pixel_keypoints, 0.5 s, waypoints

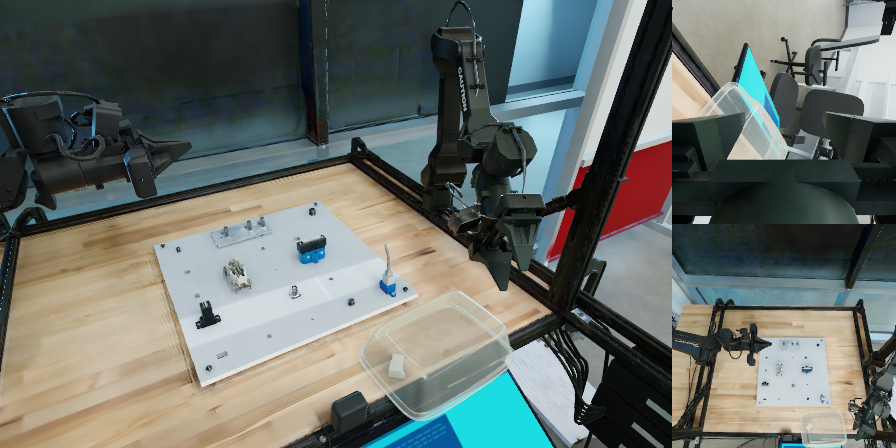R 267 76 649, 1 88 -47, 0 -47 -88, 80. Camera 536, 0 -85 -53

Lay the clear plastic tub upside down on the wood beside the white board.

done
